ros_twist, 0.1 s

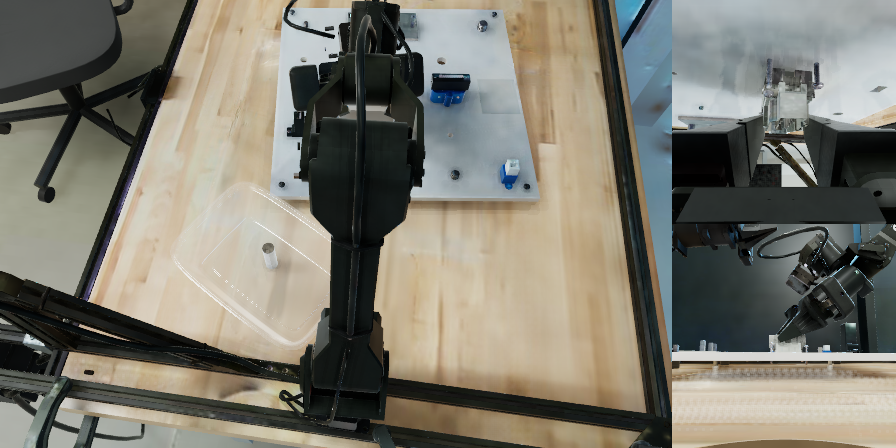R 470 55 60, 73 22 -64, -29 96 0, 29. Camera -122 -7 692, 47 7 -88, 14 -99 0

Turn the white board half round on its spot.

twist: {linear: {x: -0.030, y: -0.006, z: 0.000}, angular: {x: 0.00, y: 0.00, z: 0.40}}
gripper: {position: 0.000}
